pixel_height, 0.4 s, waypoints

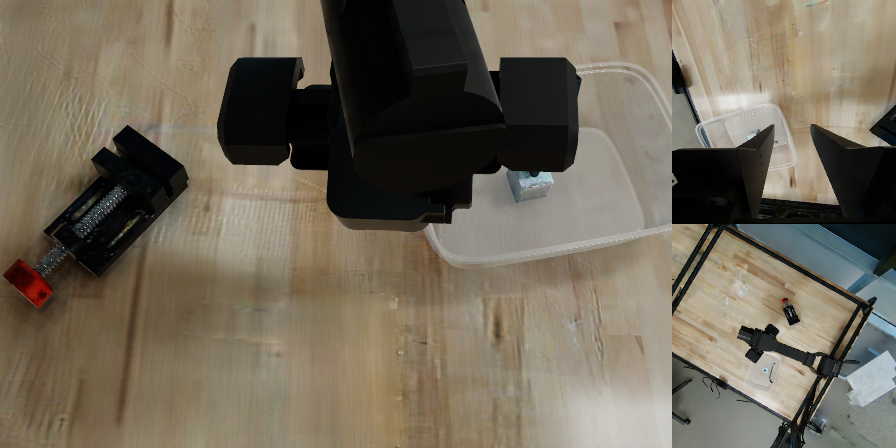R 48 425 249, 14 99 -6, -98 15 11, 42. Camera 552, 1 89 46, 100 -2 0

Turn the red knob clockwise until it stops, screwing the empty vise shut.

R177262089500533484501
